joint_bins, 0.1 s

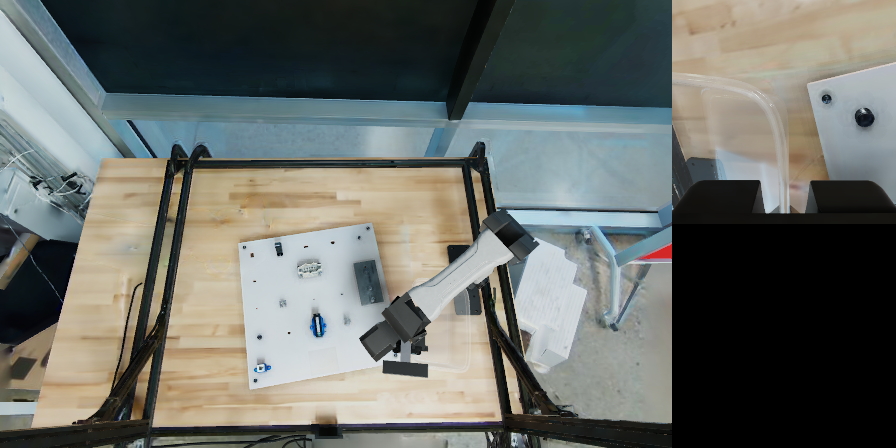R joints 35 95 74 -80 -10 -49, 176 122 106, -26 2 -96, 96 -12 -26, 5. Camera 377 304 1067, -2 -41 -91, -100 1 2

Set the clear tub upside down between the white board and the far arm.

128 128 128 128 128 128 0
